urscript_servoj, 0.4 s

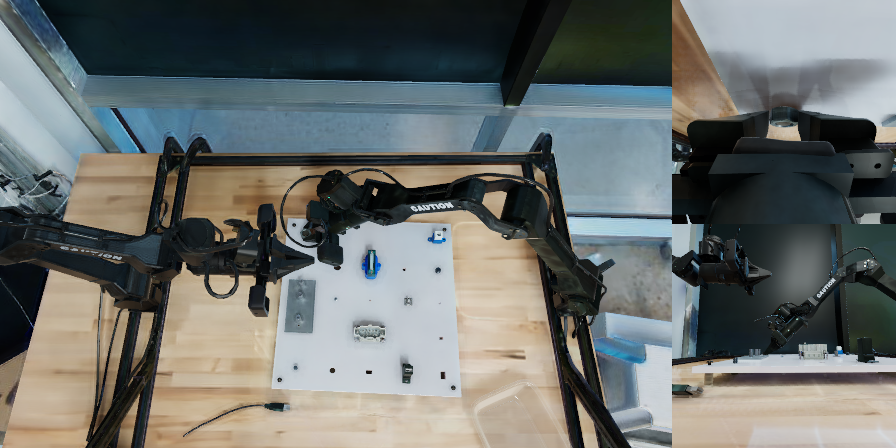R joints -21 132 90 -3 -15 -15, 561 -163 38, 72 1 -69, -1 100 0, 25. Camera 482 281 1044, 1 -42 -91, -100 0 -2
servoj([-0.3612, 2.2980, 1.5698, -0.0494, -0.2702, -0.2639])
rq_move(174)

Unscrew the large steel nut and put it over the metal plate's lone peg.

servoj([-0.4349, 2.3910, 1.7624, -0.2672, -0.5308, -0.5782])
rq_move(255)
